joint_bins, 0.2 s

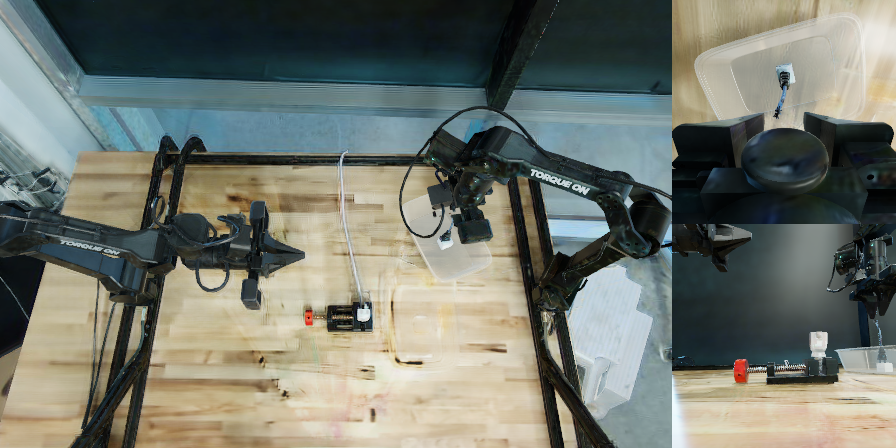R joints -33 87 73 -75 -1 -42, 222 -140 156, 4 1 -100, -15 99 0, 36. Camera 472 299 1040, 1 -42 -91, -100 -2 0

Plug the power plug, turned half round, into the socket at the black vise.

128 127 120 136 128 129 111
